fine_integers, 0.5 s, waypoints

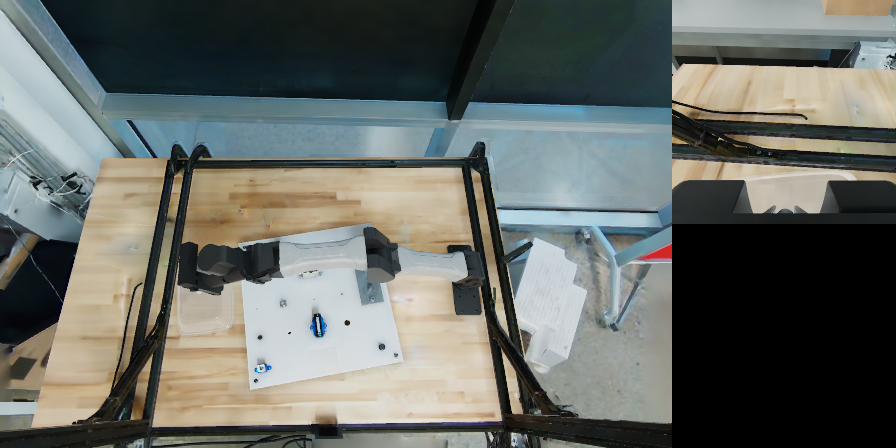R 703 42 105, 88 5 -48, 6 -100 0, 14. Camera 377 304 1067, -2 -41 -91, -100 1 2
70323,4165,10471,-26716,-820,-15901,1365

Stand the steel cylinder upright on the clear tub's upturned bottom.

70348,4169,10604,-26712,-820,-15908,4794
